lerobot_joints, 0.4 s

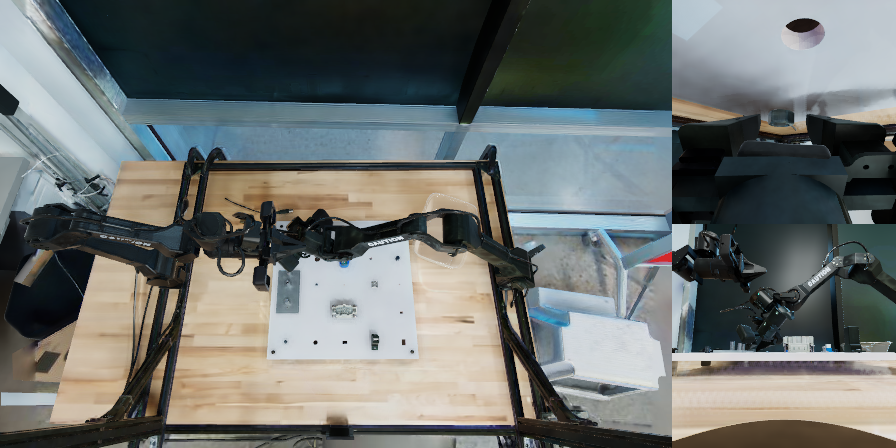R joints -5 137 99 -5 26 23, 591 -133 40, 59 -50 -64, 64 77 -1, 46. Camera 464 279 1022, 0 -41 -91, -100 1 -1
{"j1.pos": -5.4, "j2.pos": 137.1, "j3.pos": 98.5, "j4.pos": -5.3, "j5.pos": 26.5, "j6.pos": 22.6, "grip.pos": 58}

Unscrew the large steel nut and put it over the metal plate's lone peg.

{"j1.pos": -5.6, "j2.pos": 137.8, "j3.pos": 97.9, "j4.pos": -3.8, "j5.pos": 26.3, "j6.pos": 22.5, "grip.pos": 59}
